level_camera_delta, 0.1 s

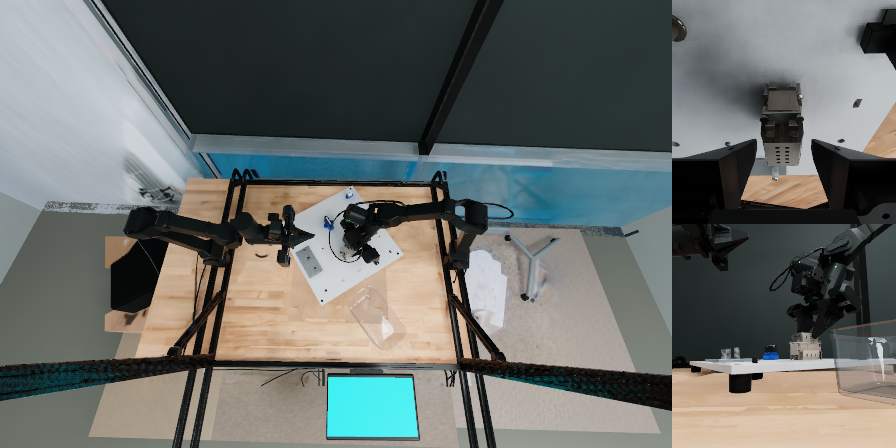R 57 954 335, -43 86 -26, 51 -1 -86, 47. Camera 1038, 0 91 42, 100 0 0

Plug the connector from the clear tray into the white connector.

R509471505500500500533
